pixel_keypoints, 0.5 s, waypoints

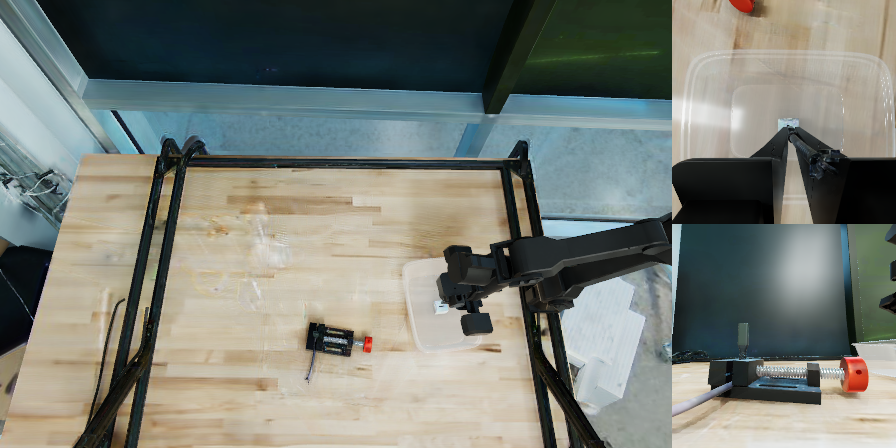R 244 165 1003, -39 43 81, -13 -90 42, 5. Camera 1056, 1 -42 -91

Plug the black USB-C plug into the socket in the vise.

R579594418548626430548612428
